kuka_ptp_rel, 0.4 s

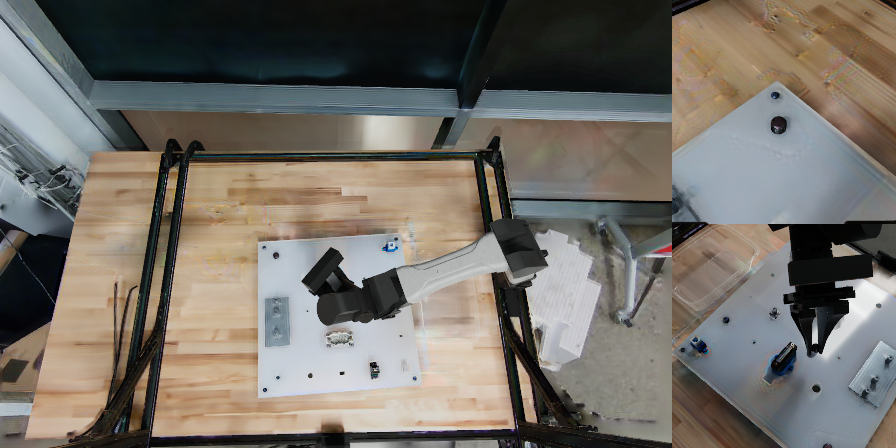R joints 16 114 88 -25 43 39, 492 38 115, 63 -54 -56, -64 -77 2, 13. Camera 471 268 1065, -2 -37 -93, -100 1 2

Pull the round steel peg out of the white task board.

PTP_REL {A1 -2.42, A2 -6.07, A3 -5.53, A4 0.41, A5 -14.70, A6 -11.30}
GRIP(0.0)
